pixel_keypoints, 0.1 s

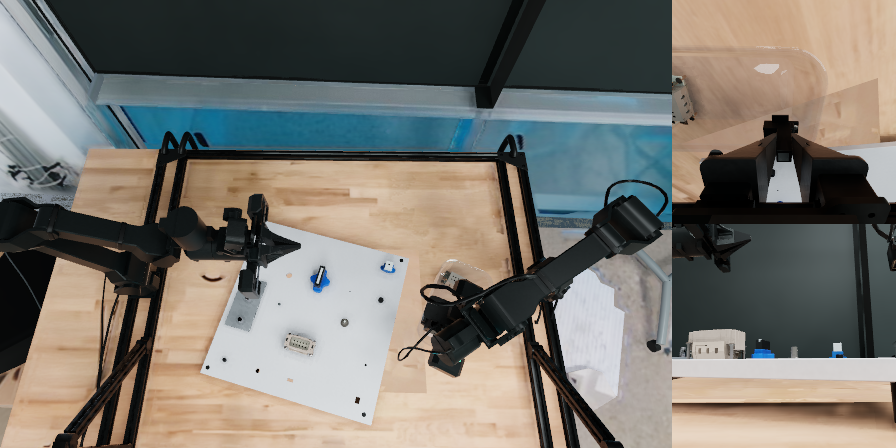R 225 225 933, -23 31 92, -41 83 -38, 13. Camera 1029, 0 -42 -91

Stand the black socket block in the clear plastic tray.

R636650541610651534606663539
